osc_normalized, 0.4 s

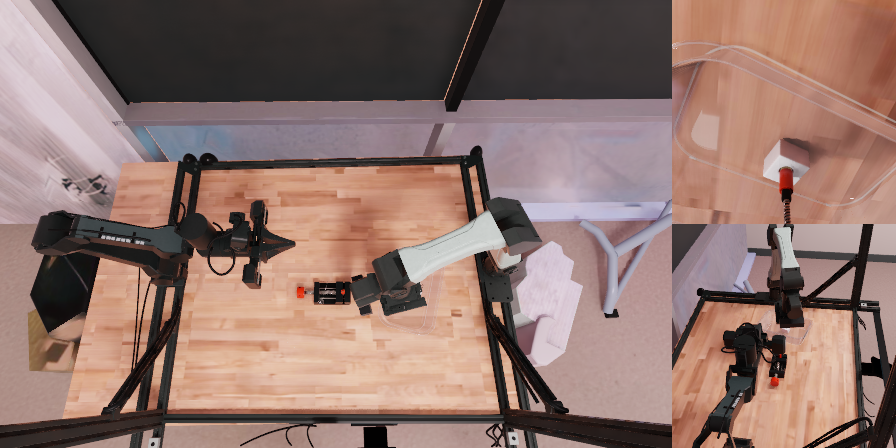R 236 79 104, -25 -6 -97, 21 -98 1, 57. Camera 452 314 1067, -1 -39 -92, -100 1 0

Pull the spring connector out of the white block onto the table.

[-0.013, -0.002, -0.151, -0.027, 0.102, -0.003, -0.36]
